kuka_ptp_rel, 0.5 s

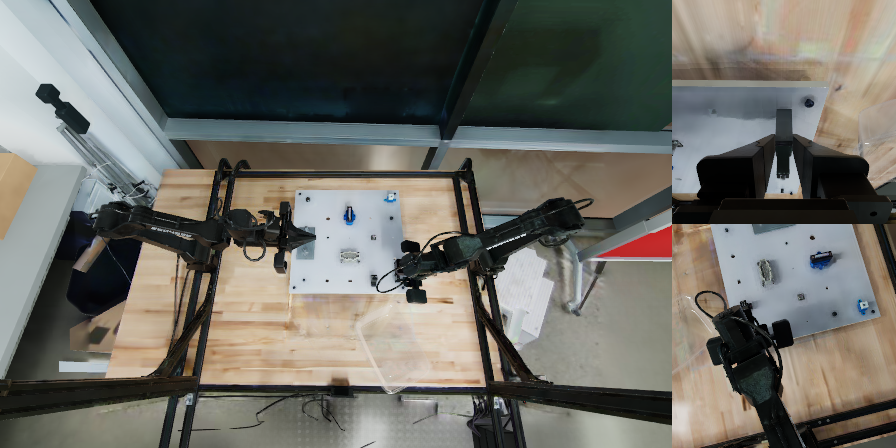R joints 14 73 37 -26 6 11, 284 55 68, 48 2 -88, -3 100 1, 16. Camera 470 319 1041, 1 -42 -91, -100 -2 -1

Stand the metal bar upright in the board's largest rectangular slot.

PTP_REL {A1 0.06, A2 1.11, A3 -1.75, A4 2.87, A5 0.04, A6 0.06}
GRIP(0.0)
